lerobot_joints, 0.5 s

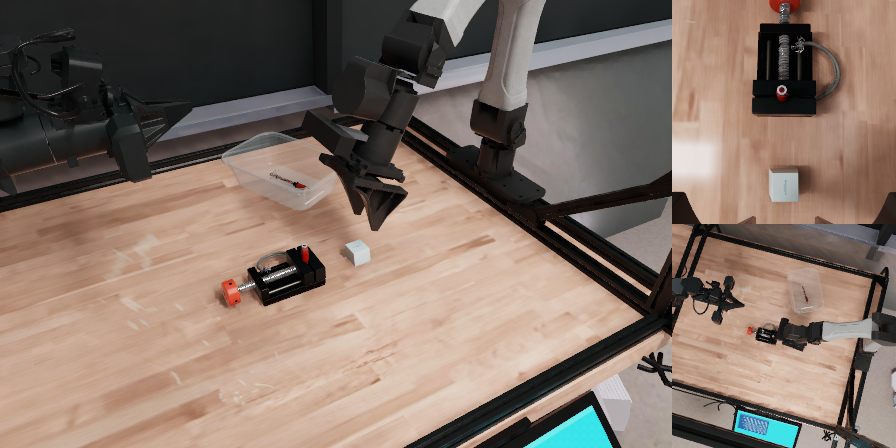R joints 11 89 52 -29 4 10, 306 56 74, 43 1 -90, 1 -100 -1, 46. Camera 676 622 545, -39 -71 -59, -88 48 0
{"j1.pos": 11.2, "j2.pos": 88.6, "j3.pos": 52.4, "j4.pos": -28.6, "j5.pos": 4.1, "j6.pos": 9.7, "grip.pos": 62}

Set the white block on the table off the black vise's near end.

{"j1.pos": 12.6, "j2.pos": 81.9, "j3.pos": 49.9, "j4.pos": -34.0, "j5.pos": 4.5, "j6.pos": 10.8, "grip.pos": 62}
